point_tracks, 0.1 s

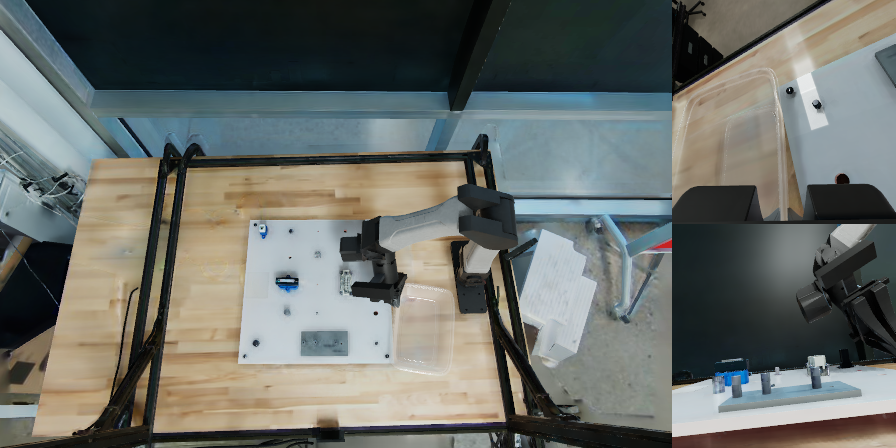R 154 199 1046, 17 93 32, -89 0 46, 5. Camera 1094, 0 -38 -93
0: (390.8, 260.0, 1.007)
1: (401.3, 303.2, 1.040)
2: (392.0, 302.3, 1.052)

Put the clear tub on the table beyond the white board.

0: (391.8, 257.6, 0.989)
1: (401.9, 301.5, 1.023)
2: (394.2, 300.9, 1.033)
